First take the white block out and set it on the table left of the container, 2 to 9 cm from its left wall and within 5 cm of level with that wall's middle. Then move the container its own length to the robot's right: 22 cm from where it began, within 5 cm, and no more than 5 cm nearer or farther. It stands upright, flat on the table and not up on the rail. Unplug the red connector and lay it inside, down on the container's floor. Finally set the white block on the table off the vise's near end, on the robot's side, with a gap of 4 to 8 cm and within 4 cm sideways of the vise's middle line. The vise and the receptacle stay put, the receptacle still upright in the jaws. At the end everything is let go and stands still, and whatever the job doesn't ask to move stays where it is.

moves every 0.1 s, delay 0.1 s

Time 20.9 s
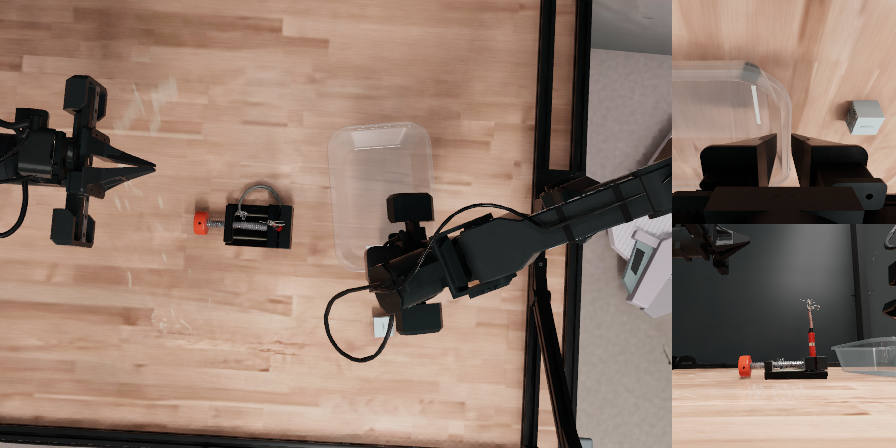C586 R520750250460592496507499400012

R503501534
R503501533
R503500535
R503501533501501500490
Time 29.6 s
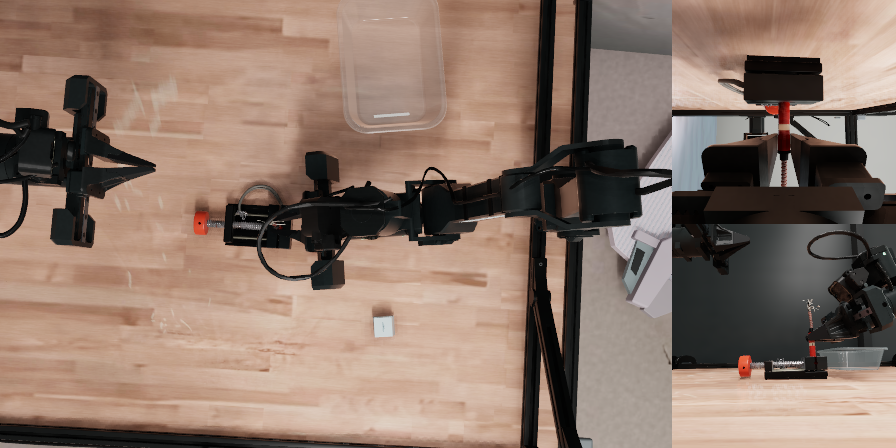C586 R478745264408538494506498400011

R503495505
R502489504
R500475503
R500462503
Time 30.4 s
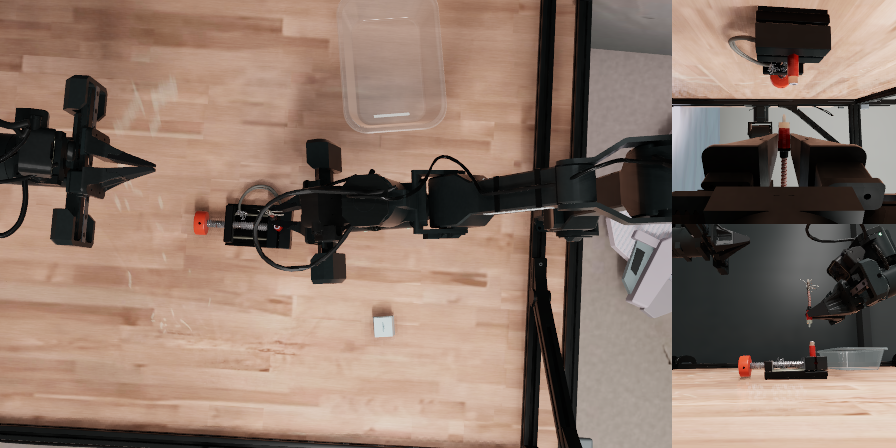C586 R478734266408539495504498400011

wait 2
R505497507499501496490
R511495515497504491490
R516493522495507487490
R520494525495509485490
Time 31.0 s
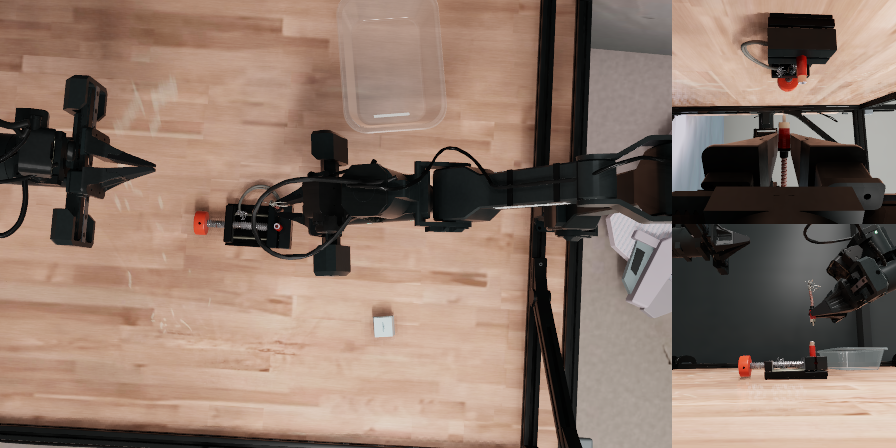C586 R481733270411546497501496400010

R523495528495509484490
R524497528494508483490
R524500528494508483490
R524501528495508483490
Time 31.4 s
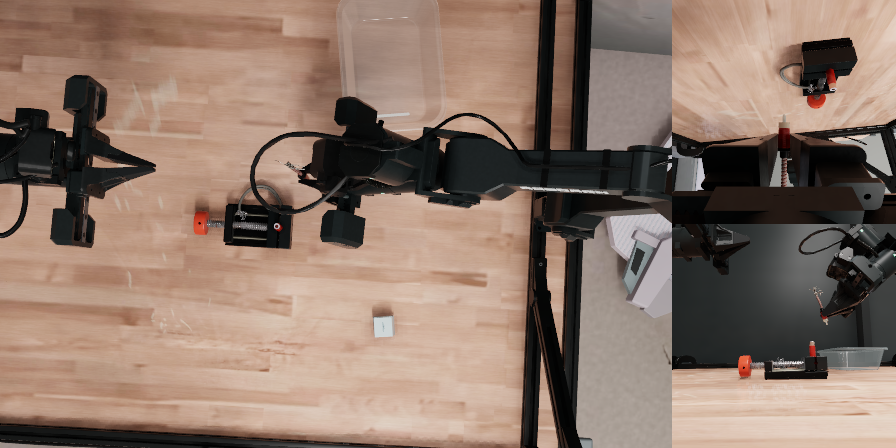C586 R489731279422563503489491401010

R514501517497505490490
R514501517497505490490
R519503522496506487490
R515501518497505491490
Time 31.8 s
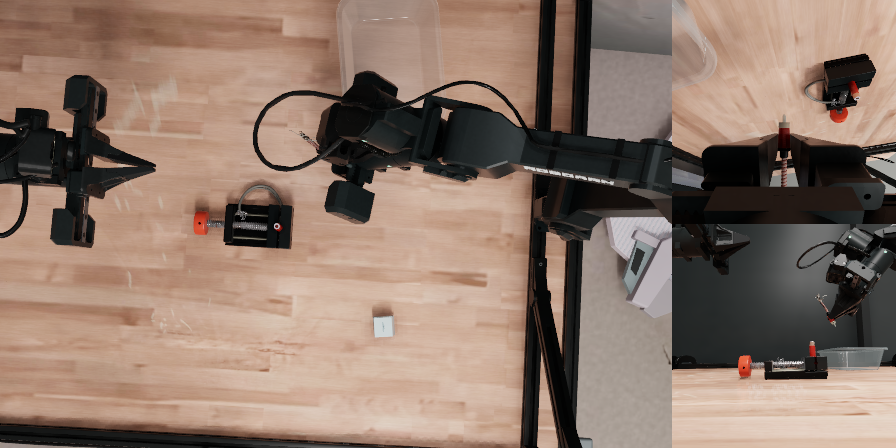C586 R497731289437577506476488404010

R516503518497505490490
R519503522496507487490
R515501518497505490490
R515502517496505489490
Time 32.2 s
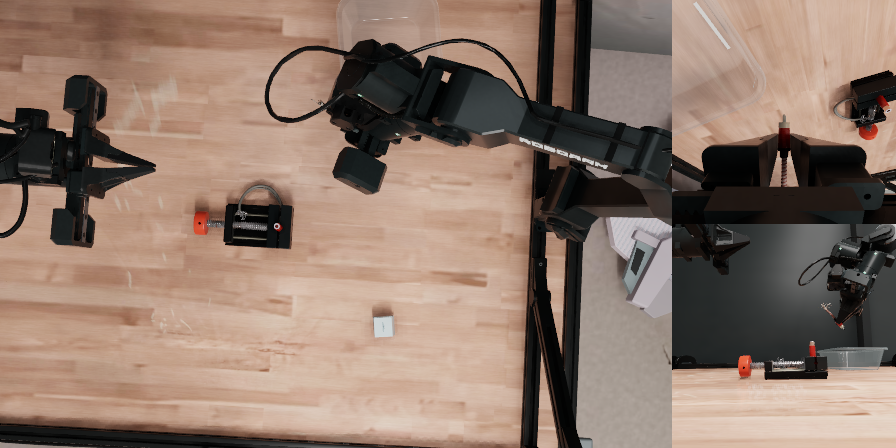C586 R504732297449586506467488406010

R519503523495506487490
R515502518497505490490
R515502517497505490490
R519502523496506487490
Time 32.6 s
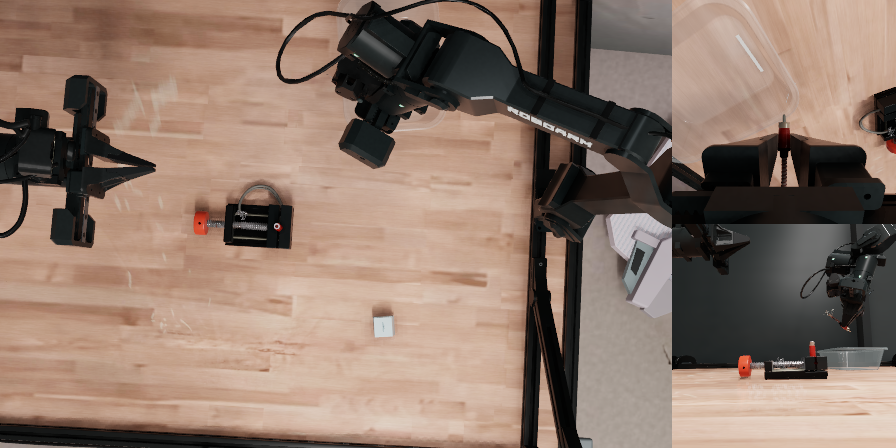C586 R511733305464593505458489410010

R516501519497506490490
R516503517497505489490
R518505522496507486490
R522513527495508483490
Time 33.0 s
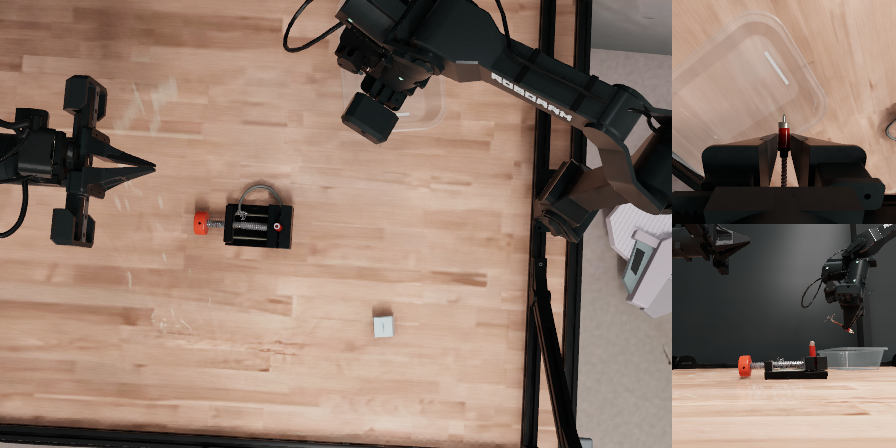C586 R516733311476597503451491413010

R522520523494508483490
R513529516496507487490
R507533509497505490490
R504531505498504492490
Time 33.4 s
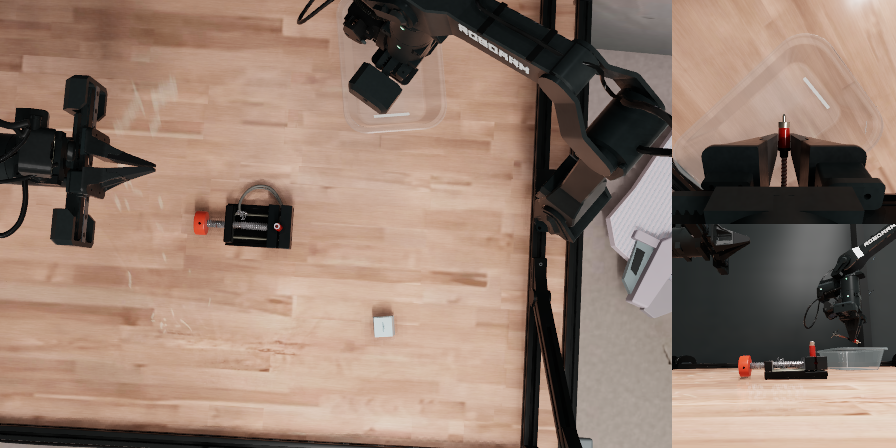C586 R524742320501600497440498420011

R502521503498502495490
R500516501
R500516500
R500516500
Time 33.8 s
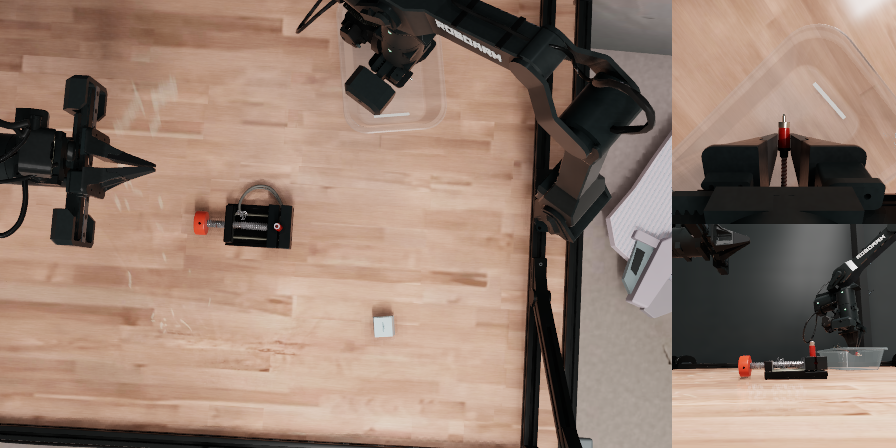C586 R525751322506600495438500422011

R500512501
R500509500
R500508500
R500506501
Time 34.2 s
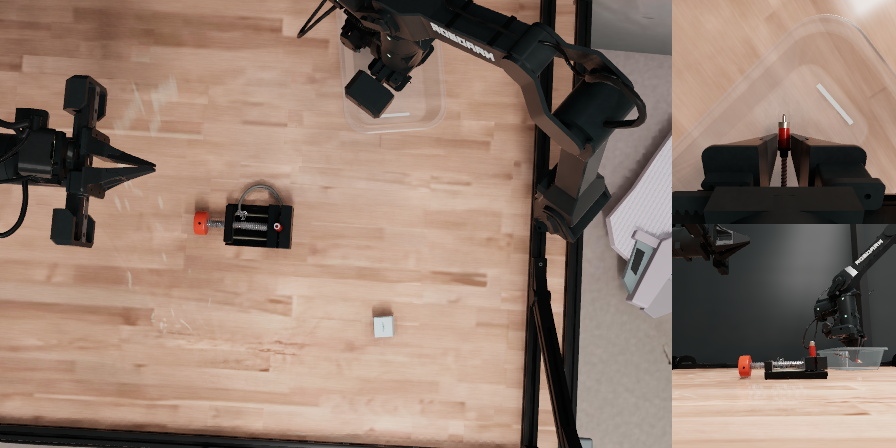C586 R525756322506600495438500422011

R500506500
R499506500
R500507499
R500505500
